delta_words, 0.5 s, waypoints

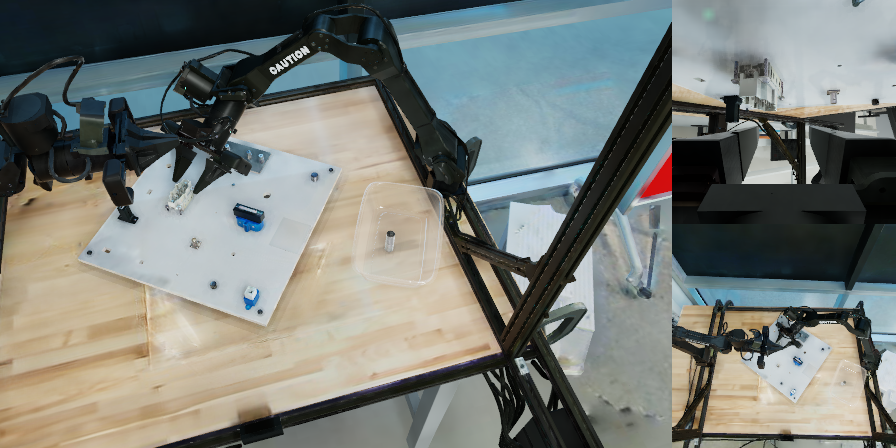R -283 799 688, -48 50 -72, 84 0 -55, 47. Camera 892, 0 80 59, 100 0 0

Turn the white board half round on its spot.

R right 50 up 3 near 21 tipnear 3 cw 33 tipleft 4 close 8
